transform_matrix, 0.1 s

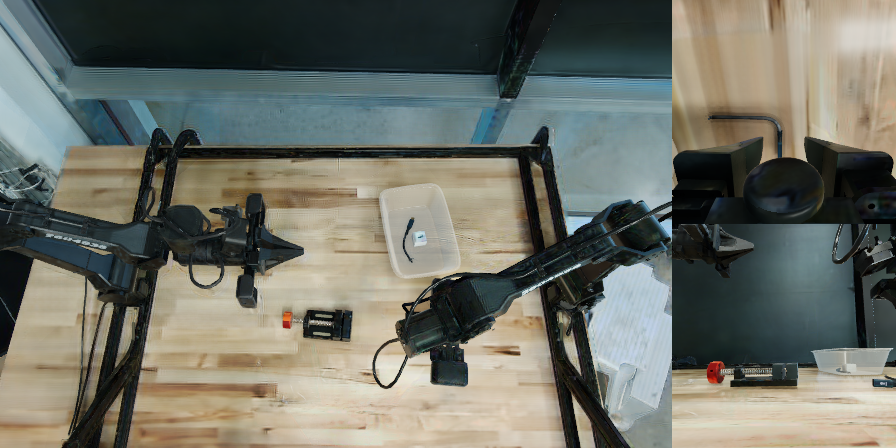R 276 108 92, 2 0 -100, 7 100 0, 38. Camera 455 317 1042, 2 -43 -90, -100 -2 -2
matrix: -0.997 0.069 0.023 0.276 0.069 0.998 0.000 0.108 -0.023 0.002 -1.000 0.092; gripper: 0.038

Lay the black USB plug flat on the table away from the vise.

matrix: -0.982 0.079 0.171 0.251 0.078 0.997 -0.008 0.113 -0.171 0.006 -0.985 0.110; gripper: 0.045
